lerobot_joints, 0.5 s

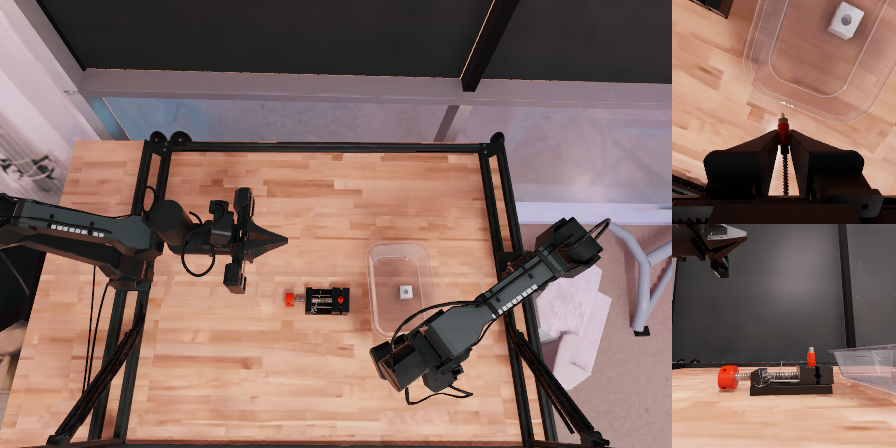R joints 34 102 79 -66 7 -80, 286 164 94, 8 -10 -99, -92 -40 -3, 10. Camera 478 299 1037, -4 -40 -92, -100 1 4
{"j1.pos": 33.8, "j2.pos": 102.4, "j3.pos": 79.3, "j4.pos": -66.1, "j5.pos": 6.9, "j6.pos": -79.7, "grip.pos": 13}

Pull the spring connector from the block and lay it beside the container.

{"j1.pos": 45.6, "j2.pos": 113.9, "j3.pos": 81.8, "j4.pos": -66.3, "j5.pos": 27.2, "j6.pos": -70.0, "grip.pos": 0}
